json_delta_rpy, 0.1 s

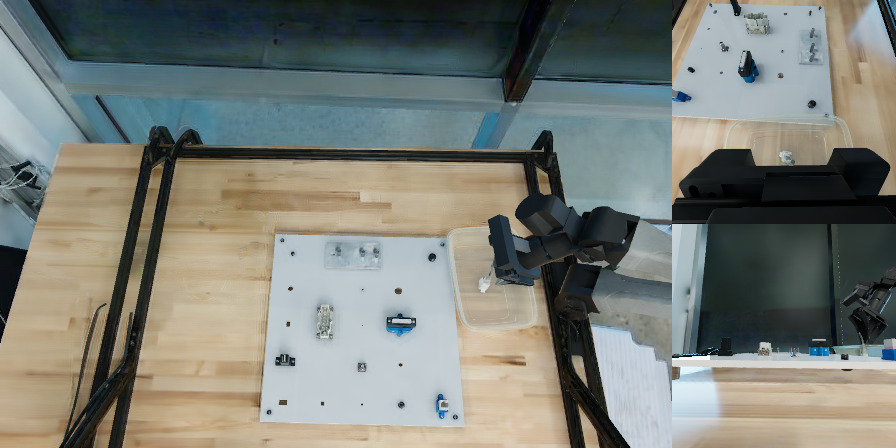R 155 -47 78, 56 5 -83, 6 -100 -1, 35. Camera 484 285 1009, 0 -42 -91, -100 -2 1

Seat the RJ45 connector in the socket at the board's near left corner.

{"arm": {"position": {"x": 1.7, "y": 2.1, "z": -4.3}, "rotation": {"roll": 0.2, "pitch": -0.2, "yaw": -1.9}, "grip": 0.45}}
